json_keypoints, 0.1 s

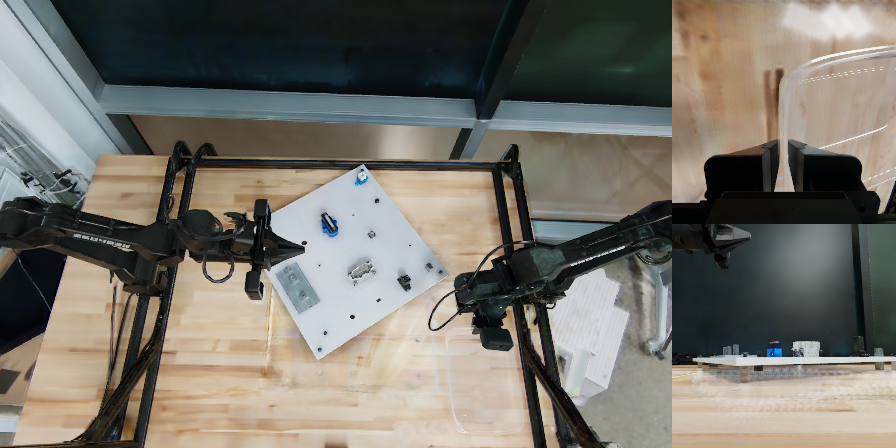R 149 97 53, 15 38 -91, 0 92 38, 6. Camera 470 308 1050, 1 -43 -90, -100 -2 1
{"arm": {"points": [131.5, 51.5, 162.5, 149.4, 85.1, 48.0, 149.4, 109.0, 57.9]}}

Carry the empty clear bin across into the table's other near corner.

{"arm": {"points": [131.4, 51.5, 162.4, 149.3, 87.8, 49.0, 149.3, 106.3, 56.7]}}
